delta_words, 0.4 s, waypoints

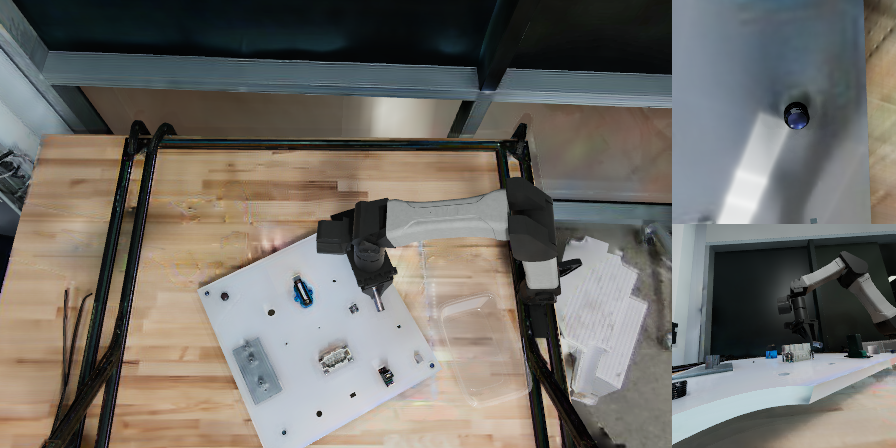R 101 975 245, 6 100 -8, 95 -3 32, 13. Camera 1052, 2 93 38, 100 -2 0

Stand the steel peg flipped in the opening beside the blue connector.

R left 28 up 31 near 13 tipaway 12 ccw 15 tipleft 10 close 13
